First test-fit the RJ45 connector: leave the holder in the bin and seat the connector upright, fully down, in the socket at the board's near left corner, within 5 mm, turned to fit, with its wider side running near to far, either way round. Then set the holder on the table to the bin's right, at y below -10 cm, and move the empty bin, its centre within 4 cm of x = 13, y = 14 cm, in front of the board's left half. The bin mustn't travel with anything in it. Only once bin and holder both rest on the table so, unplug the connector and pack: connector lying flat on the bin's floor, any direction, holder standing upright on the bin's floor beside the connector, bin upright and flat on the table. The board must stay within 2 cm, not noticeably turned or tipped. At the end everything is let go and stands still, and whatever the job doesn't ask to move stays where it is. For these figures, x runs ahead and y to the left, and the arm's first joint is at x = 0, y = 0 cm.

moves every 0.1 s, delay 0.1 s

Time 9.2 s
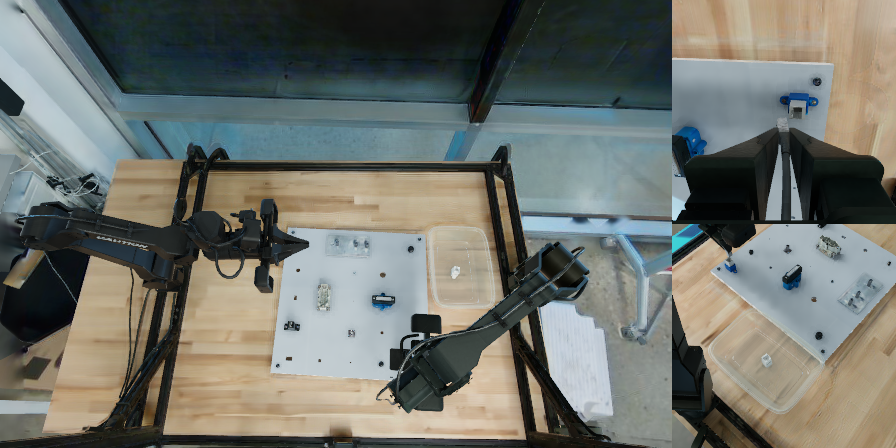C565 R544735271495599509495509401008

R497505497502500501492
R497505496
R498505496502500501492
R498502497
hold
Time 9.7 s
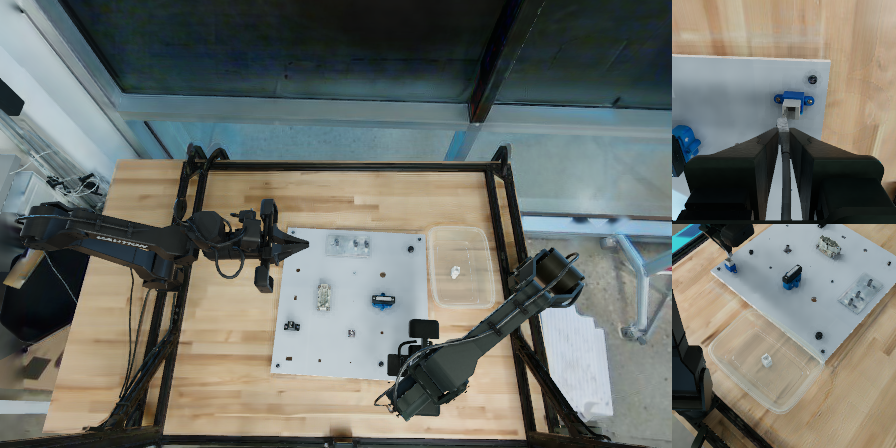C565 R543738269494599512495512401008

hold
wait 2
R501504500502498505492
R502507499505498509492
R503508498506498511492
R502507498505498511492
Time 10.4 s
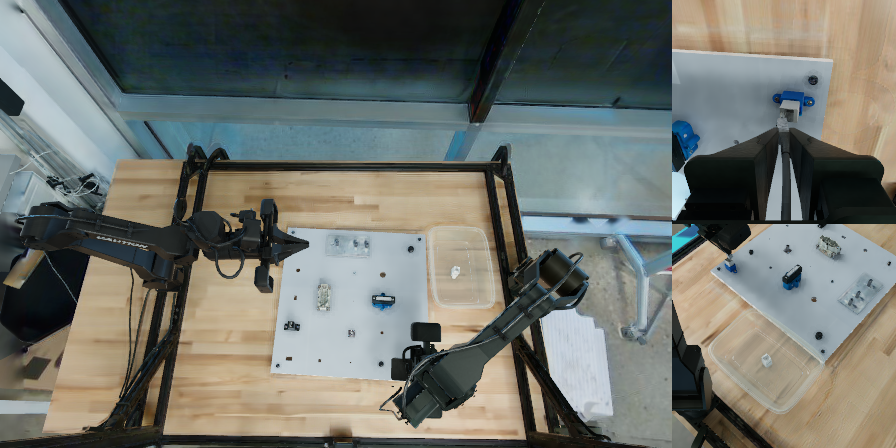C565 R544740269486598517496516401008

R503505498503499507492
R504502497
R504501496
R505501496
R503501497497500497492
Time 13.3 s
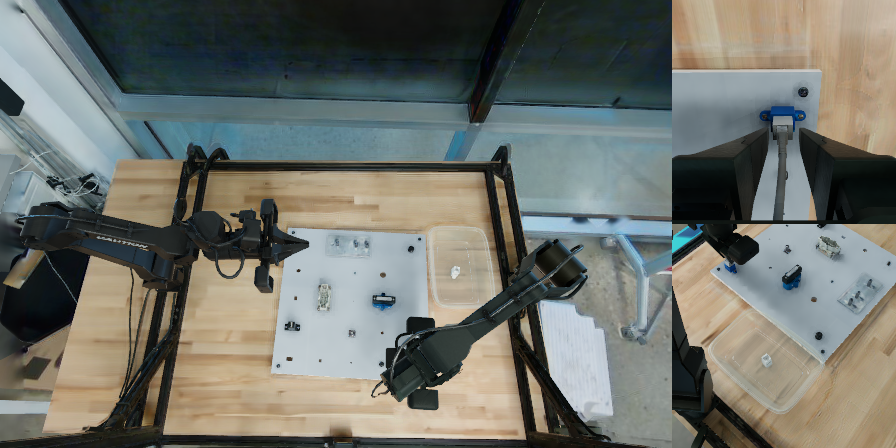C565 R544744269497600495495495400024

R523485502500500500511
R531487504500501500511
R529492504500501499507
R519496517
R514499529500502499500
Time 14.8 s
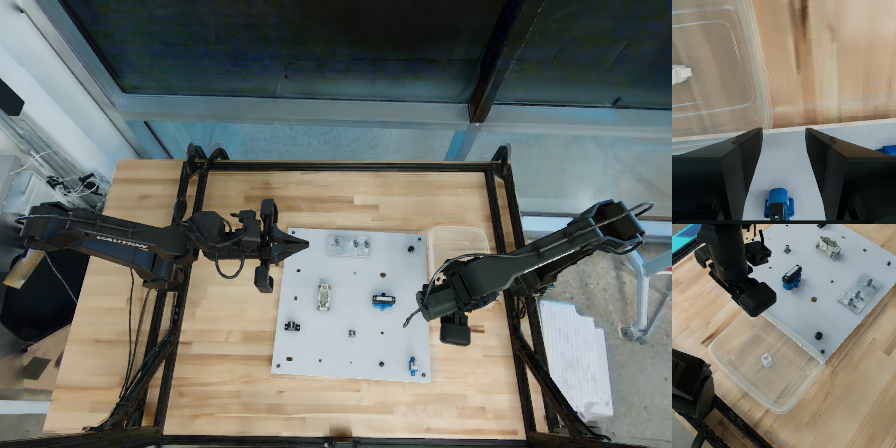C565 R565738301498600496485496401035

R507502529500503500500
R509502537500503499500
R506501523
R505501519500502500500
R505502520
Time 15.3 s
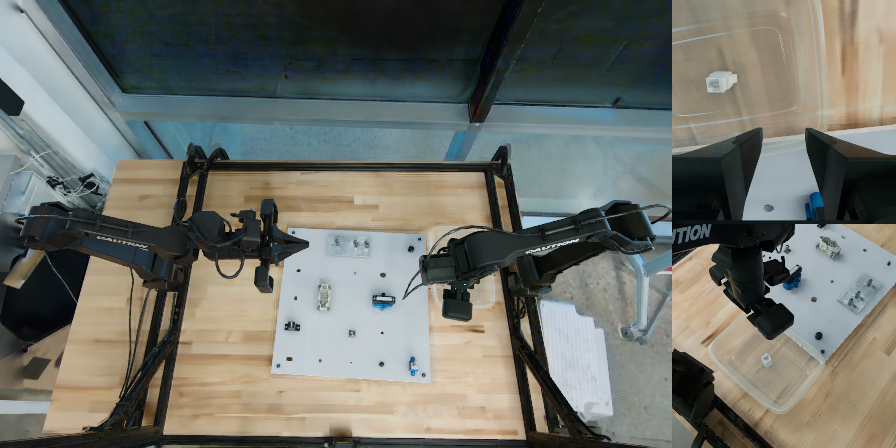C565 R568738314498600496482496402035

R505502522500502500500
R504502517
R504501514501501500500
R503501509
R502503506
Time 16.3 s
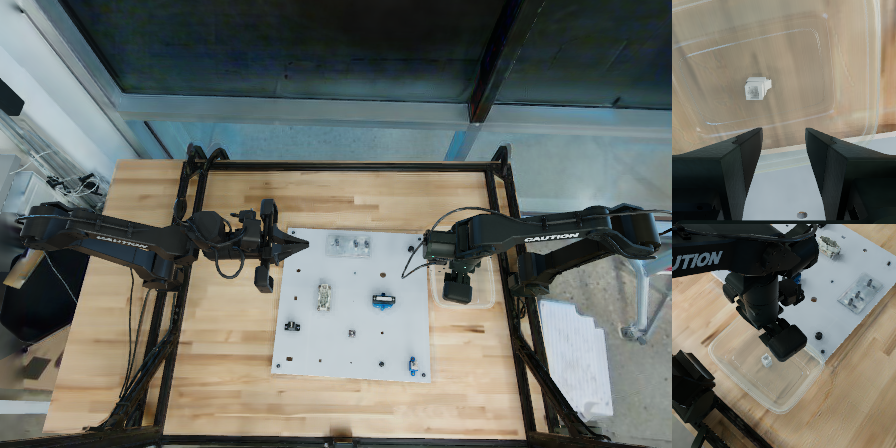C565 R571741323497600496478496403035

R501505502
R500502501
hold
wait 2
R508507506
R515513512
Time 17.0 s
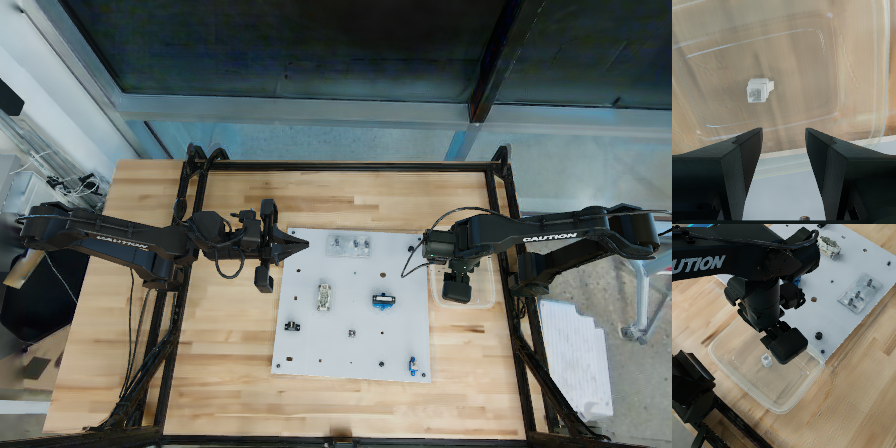C565 R572743324498600496478496403035

R512510510
R507510506
R505512504
R506513505
R504511504
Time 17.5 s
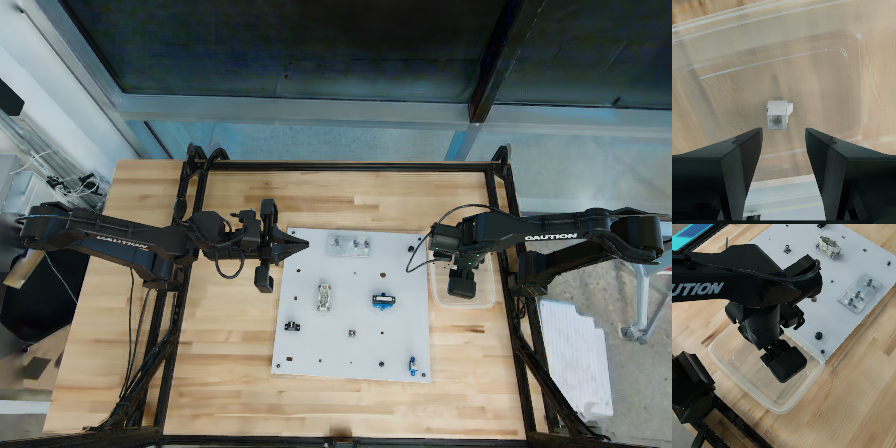C565 R577749328498600496478496403035

R504509503
R502507501
R500506500
R500506500
R500506500
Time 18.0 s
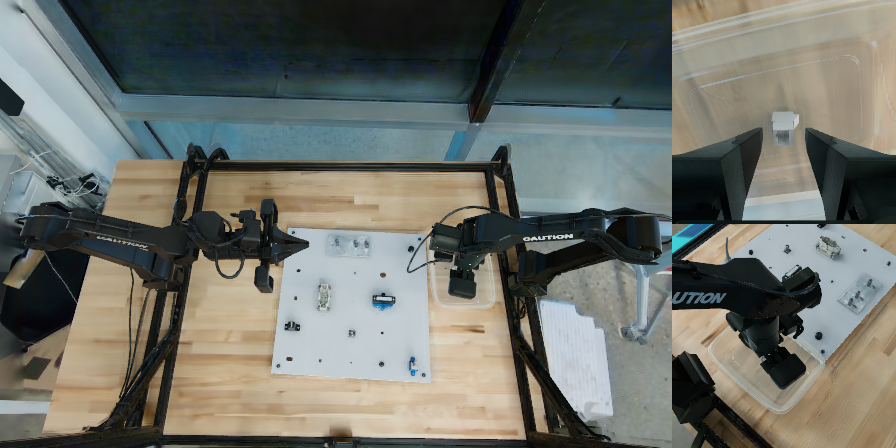C565 R578753329497600496478496402035

R500507500
R500505500
R500502500500500499465
R500500500500500499465
R500500500500500500477
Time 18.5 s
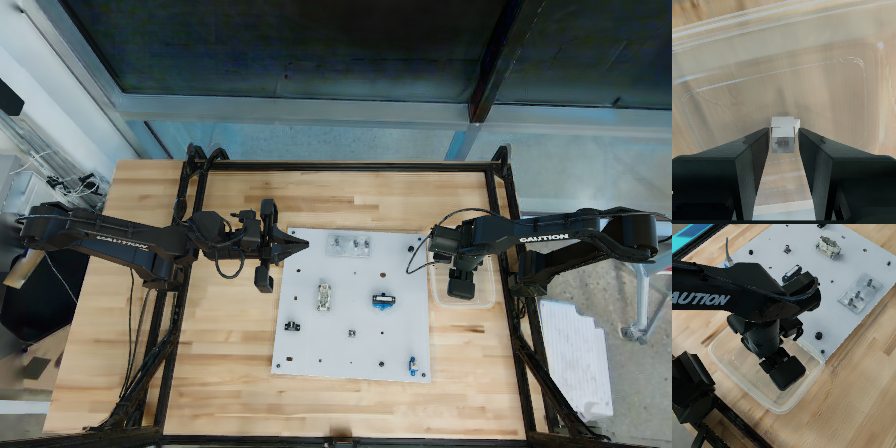C565 R578755329498600496478496402021

R500500500500500500482
R500500500500500500482
R499500500500500500482
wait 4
R500488500
R500477500
R500461503
R501452505
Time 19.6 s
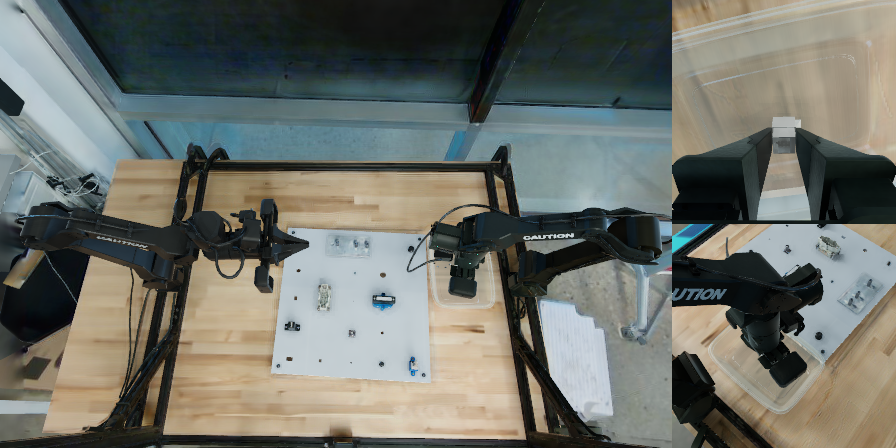C565 R577749329498600496478496402018

R499464519500498501490
R501481530500495500490
R500489534500495500490
R500493533500495500490
R500498535501495500490
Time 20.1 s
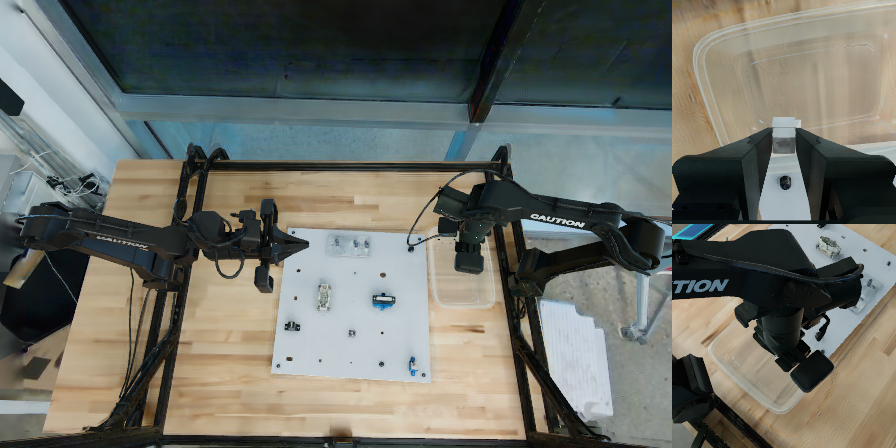C565 R578736341498600496483495401018

R500500537501494500490
R500500523500497500490
R500500523500497500490
R500500530500496500490
R500499538500495500490
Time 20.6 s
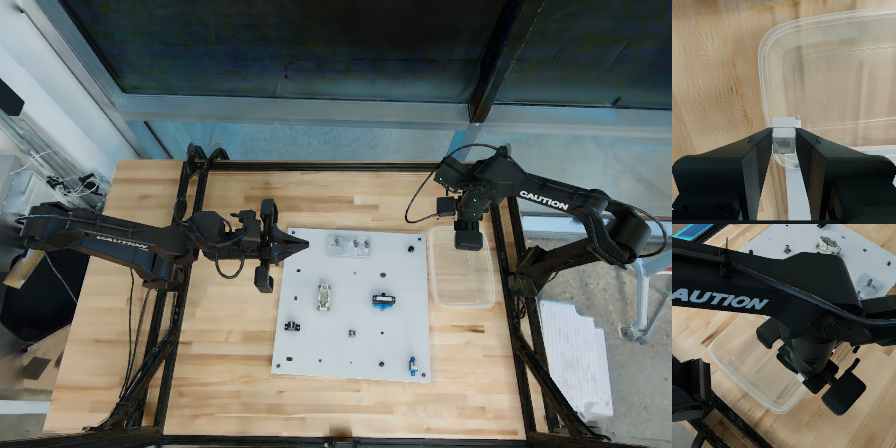C565 R578736355499600495490495401018

R500508535500495500490
R499516532500496500490
R500515523500497501490
R500519512
R499524504
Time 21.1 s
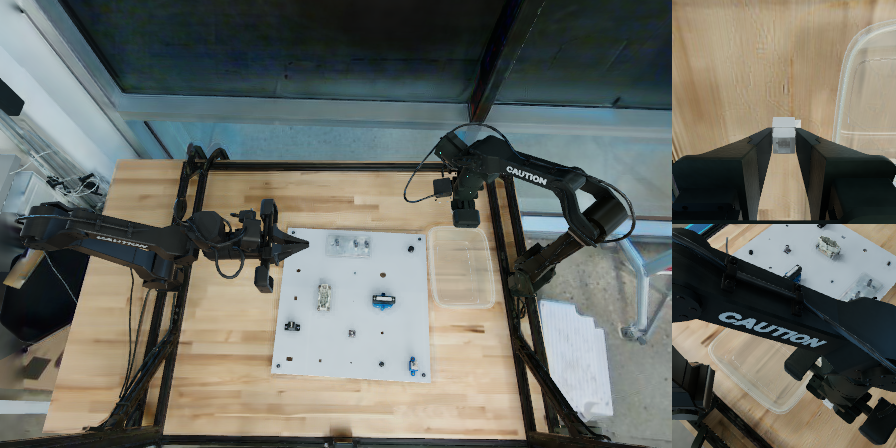C565 R579742370498600495498495400018

R499525502
R499516501
R500513500
R500512500
R499511500
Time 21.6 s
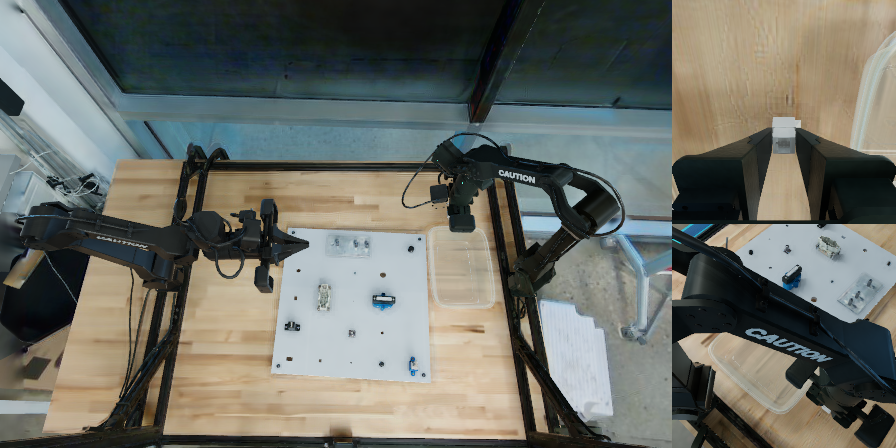C565 R579750370498600495498495400018

R500509500
R500508500
R500505499
R499504499
R500505500
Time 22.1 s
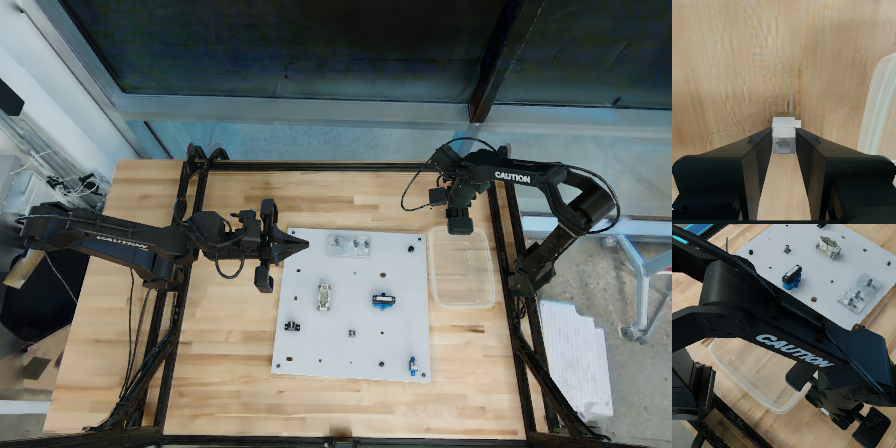C565 R579754370498600495498495400018

R500507500
R500506500
R500503500
hold
hold
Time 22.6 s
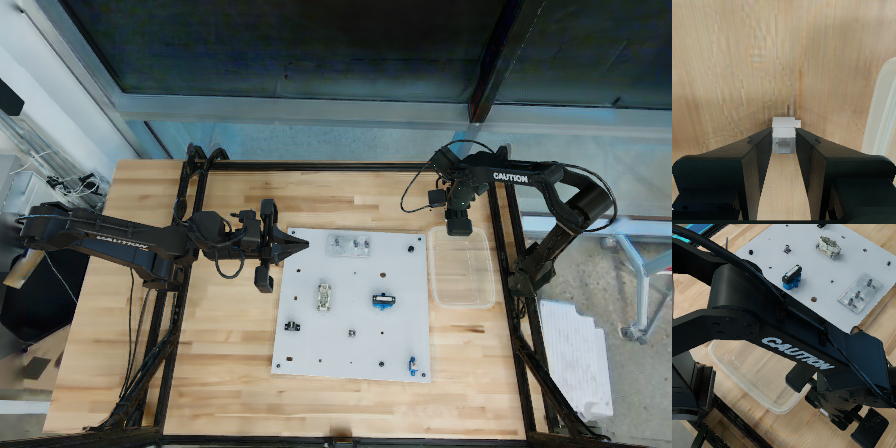C565 R579756371498600495498495400018

hold
hold
hold
R500500499500500500515
R500500499500500500515
R500501500500500500513
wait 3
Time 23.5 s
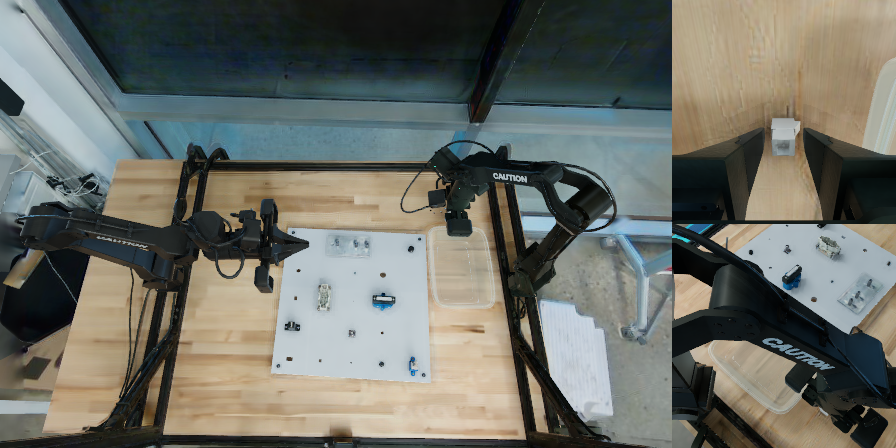C565 R579756370498600495498495400031

hold
R500490500
R500481500
R500473497496500500500
R501470493491500500500
R501474488487499500500
R502480484484499500500
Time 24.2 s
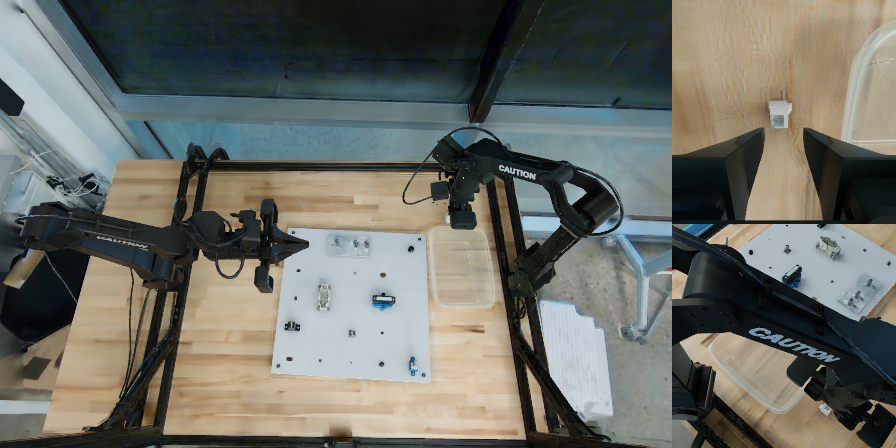C565 R579745369498599487498487401031

R501491483485499500500
R500497486488500500500
R500501488491500499500
R500500490493500500500
R501500494496499500500
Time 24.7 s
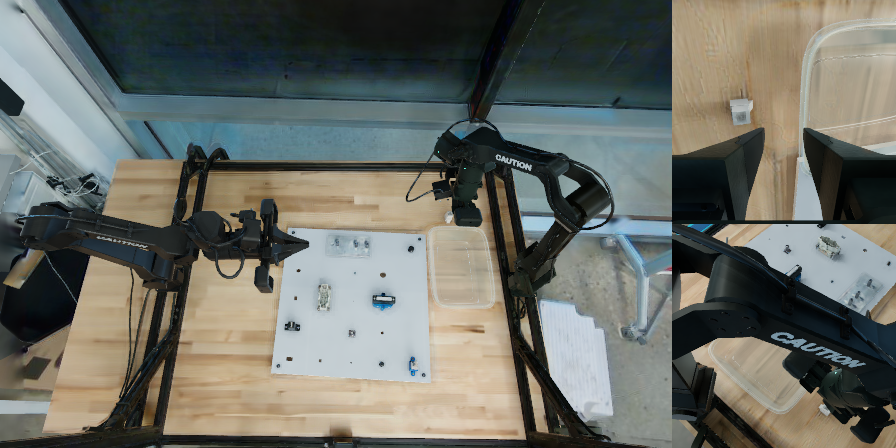C565 R579741363497594467498467406031

R500501496497499500500
R500502495496500500500
R500502494496500500500
R501501494496500500500
R501501494496500499500
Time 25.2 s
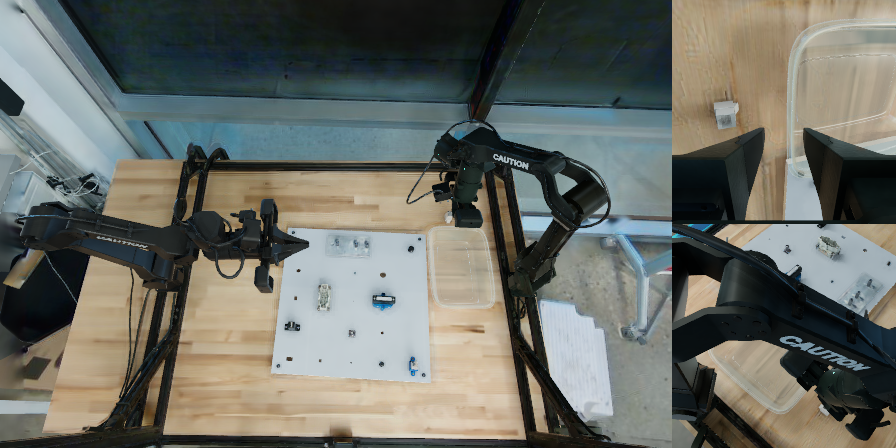C565 R579741360497592461499461408031

R500501496497500499500
hold
hold
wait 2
R501507497
R501512495
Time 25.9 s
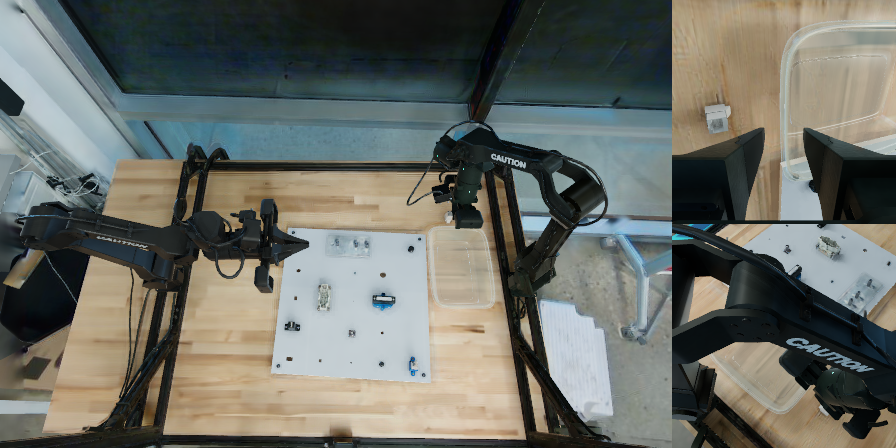C565 R579741359498591458498458409031

R500509495
R500508497
R500508496
R500509496
R500507497
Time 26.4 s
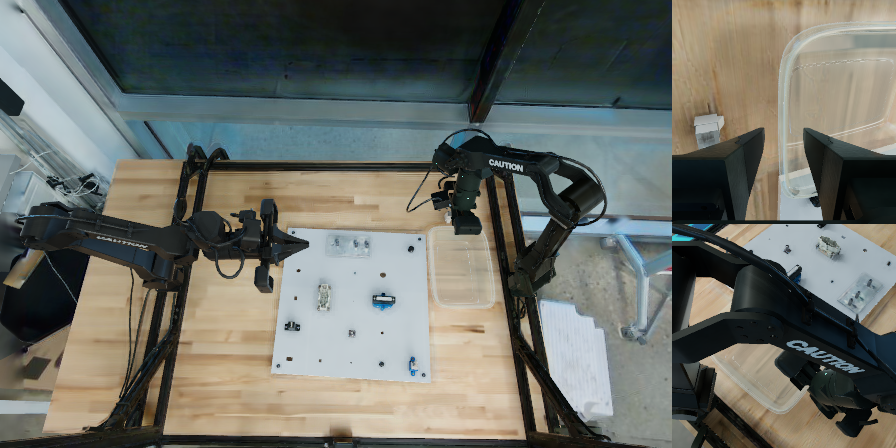C565 R579746357498591458499458409031

R500506497
R500505498
R500505497
R500506497
R500504498
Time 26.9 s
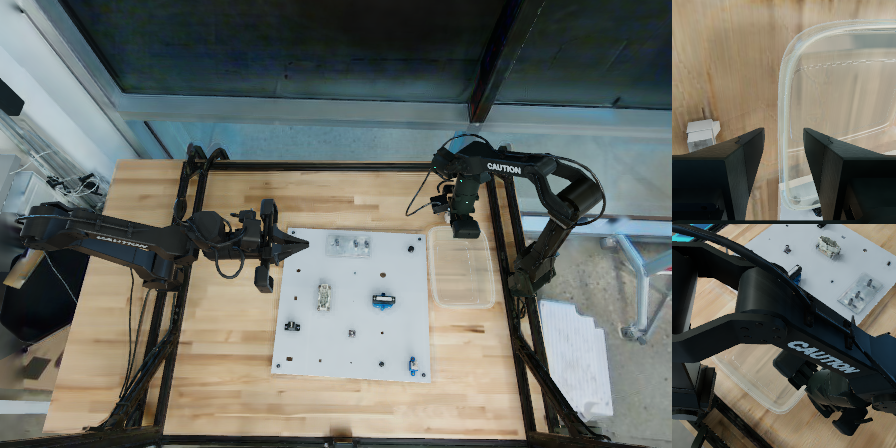C565 R579749355498591458499458409031

R501502499500500500468
R500501500500500501468
R500500500500500500480
hold
hold
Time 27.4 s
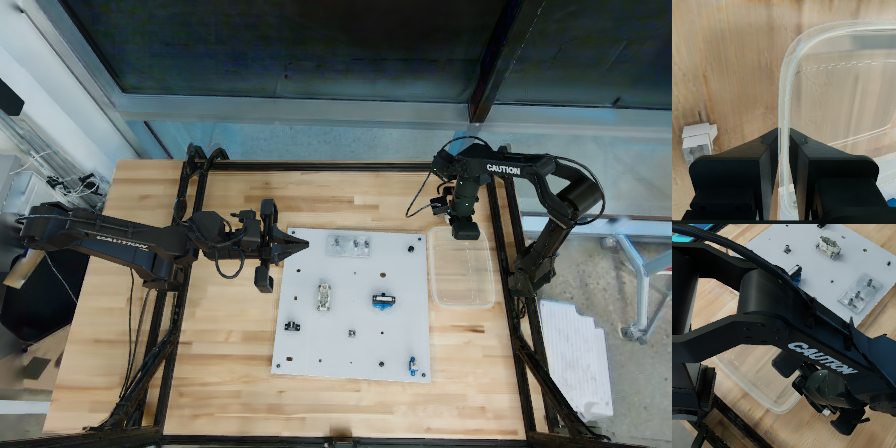C565 R579750355497591458499458409004

hold
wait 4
R500492497
R501483495
R502486481
R503493469
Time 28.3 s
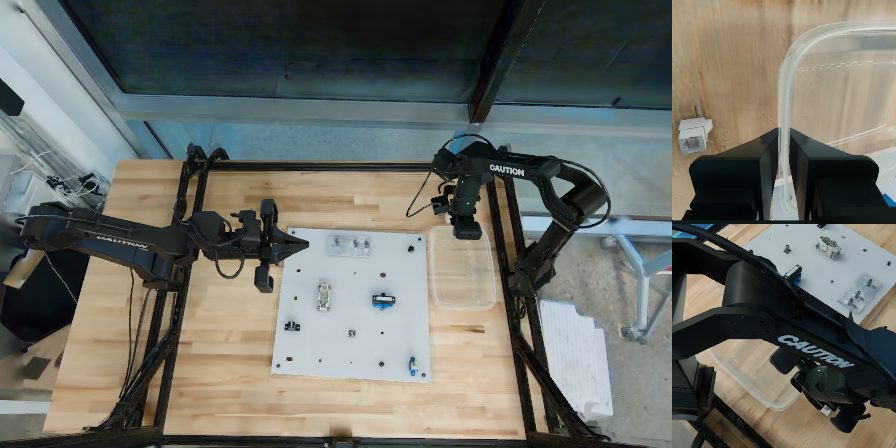C565 R580746353498591458499458409004

R503498471
R502499473500501501496
R503500468
R503500463499502500496
R503500463
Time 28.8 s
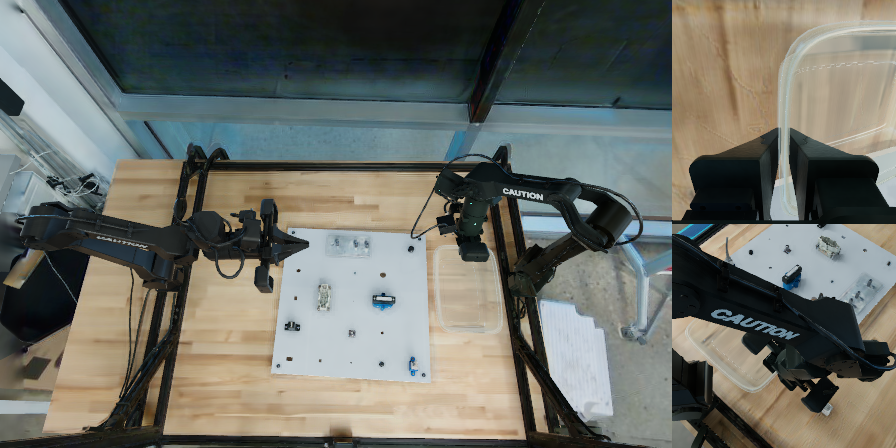C565 R581745337497591458498458409004

R503500463
R504500464
R504500466
R503500470500501501496
R502500475
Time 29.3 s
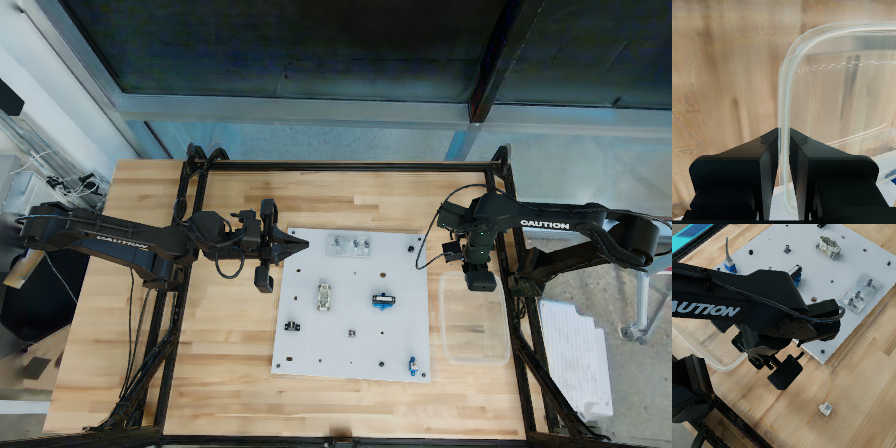C565 R582745320497591458497458409004

R501500480
R501503485
R501505488499501500496
R501506491
R501505492
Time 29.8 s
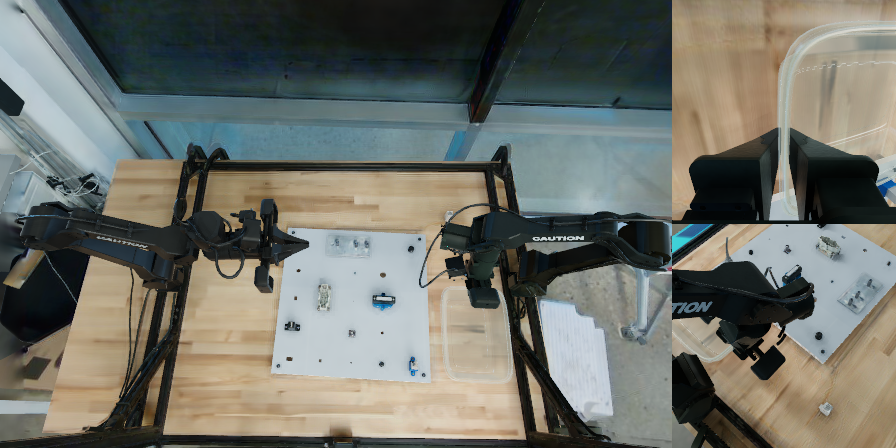C565 R583746312497591458496458409004

R501505496
R500505498
R499505499
R500506498
R501506499
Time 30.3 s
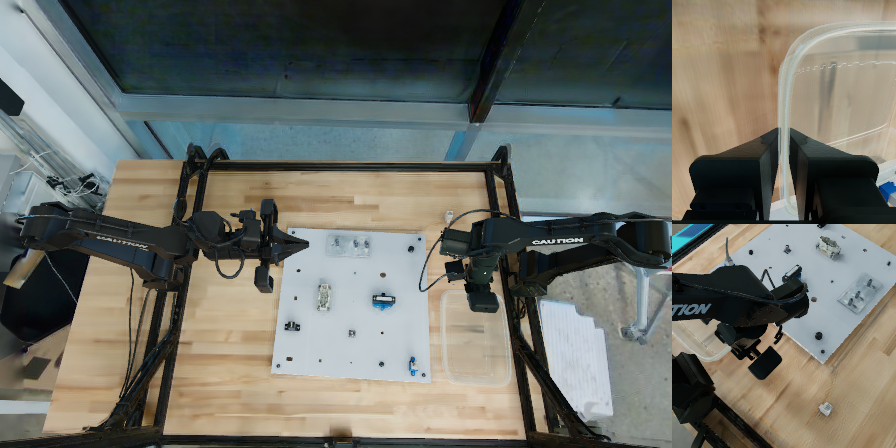C565 R583749310496591458496458410004

R501503500
hold
hold
hold
R500500500500500500529
R500500500500500500529
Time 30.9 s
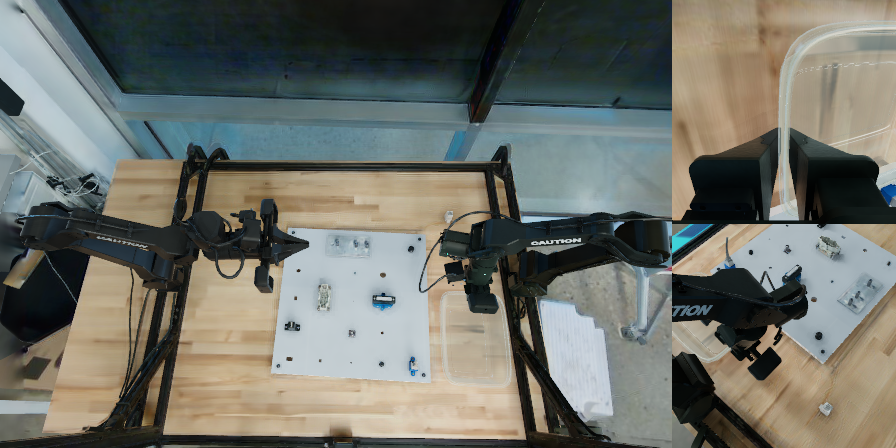C565 R583750310496591458495458410007

R500500500500500500523
R500500500500500500505
hold
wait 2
R500489504
R500478509
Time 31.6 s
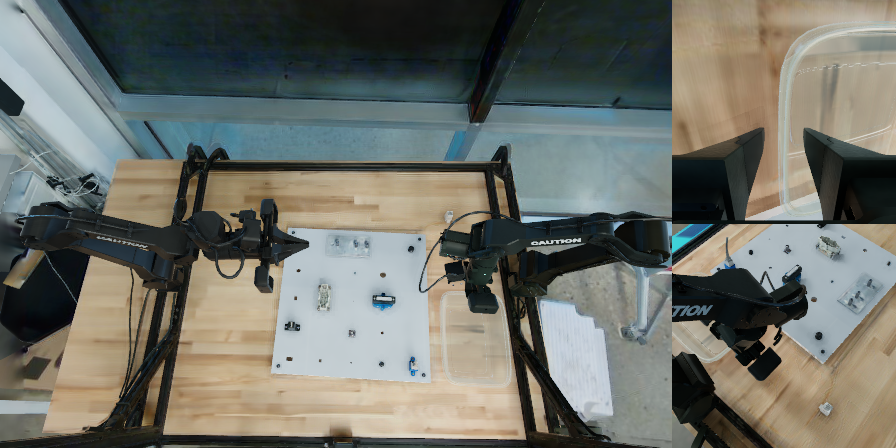C565 R583749310496591458495458410032

R496473506498496505500
R490474500495491510500
R486481493493488513500
R485487490493488513500
R485490488493488514500
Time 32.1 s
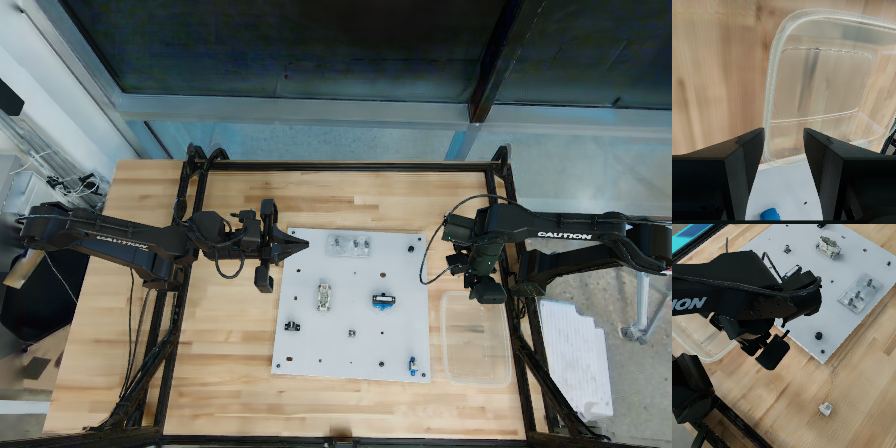C565 R580739311490587451512452413032

R485491488493487514500
R485492487493487514500
R484492487493487514500
R484493487493488514500
R484493486493488515500
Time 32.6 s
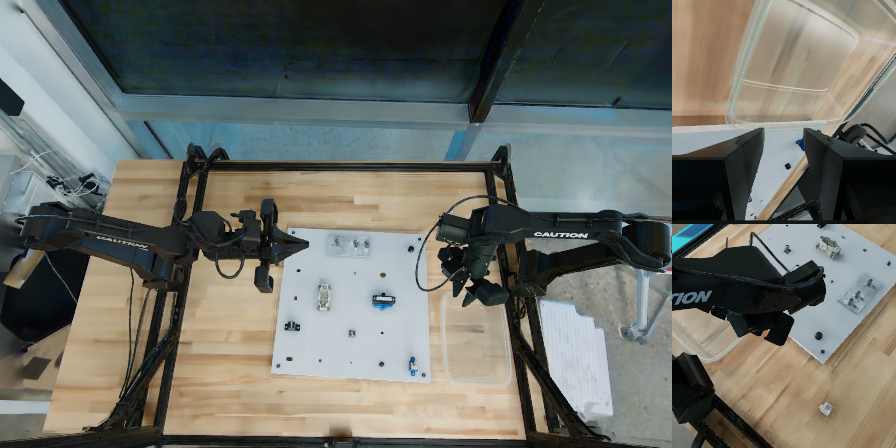C565 R573735305482576438541449425032

R485495485493487514500
R485496485493487514500
R484497484493487514500
R484498484493488514500
R485500483493487514500
